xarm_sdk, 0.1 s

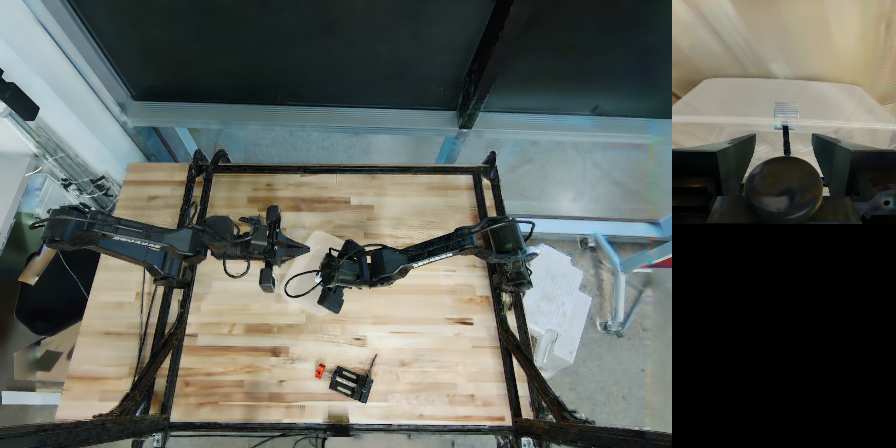R 494 2 56, 54 -23 -81, 38 92 0, 54. Camera 466 298 1039, 1 -42 -91, -100 -2 0
arm.set_servo_cartesian([494.3, 2.3, 55.5, -179.7, 36.1, 157.6])
arm.set_gripper_position(580)

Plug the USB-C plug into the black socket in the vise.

arm.set_servo_cartesian([500.3, -0.2, 49.7, -179.5, 36.2, 158.0])
arm.set_gripper_position(568)
